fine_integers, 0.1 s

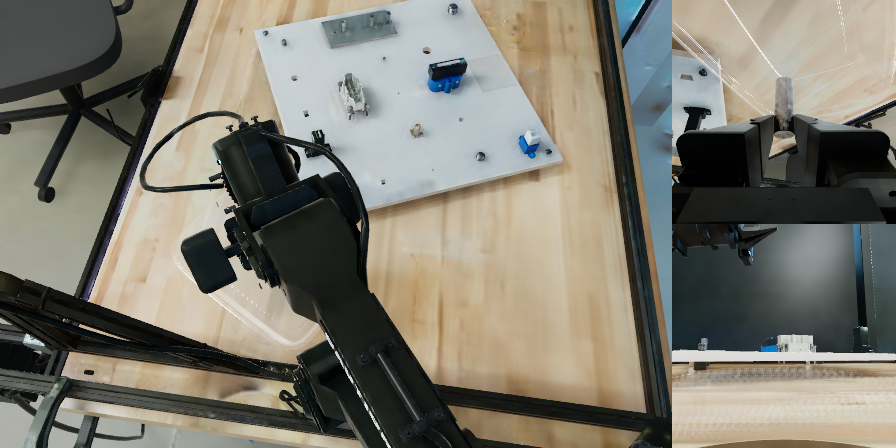R 167 120 119, 47 34 -82, -58 81 0, 16. Camera -122 -7 692, 47 7 -88, 14 -99 0
16722,11998,11878,-7822,24196,2444,1553

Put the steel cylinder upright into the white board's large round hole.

16762,11982,12702,-7755,24191,2481,0
